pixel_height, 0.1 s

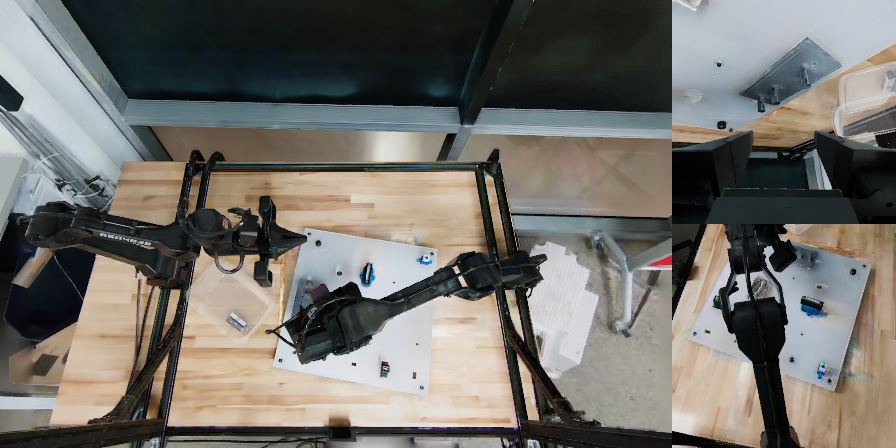R -58 917 216, -44 72 54, -83 -10 -55, 56. Camera 1031, 0 91 42, 100 0 0

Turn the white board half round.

R324307115490510496504
